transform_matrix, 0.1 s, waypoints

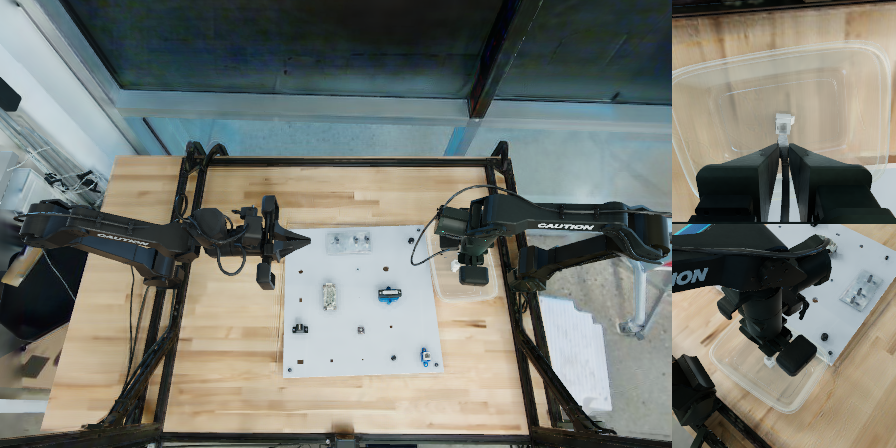R 162 -41 92, -1 0 -100, 7 100 0, 8. Camera 475 294 1025, 1 -41 -91, -100 -1 0
matrix: -0.998 0.067 -0.014 0.162 0.067 0.998 -0.002 -0.041 0.014 -0.003 -1.000 0.092; gripper: 0.008

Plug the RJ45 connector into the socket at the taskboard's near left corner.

matrix: -0.998 0.065 -0.015 0.168 0.065 0.998 0.000 -0.028 0.015 -0.001 -1.000 0.104; gripper: 0.000
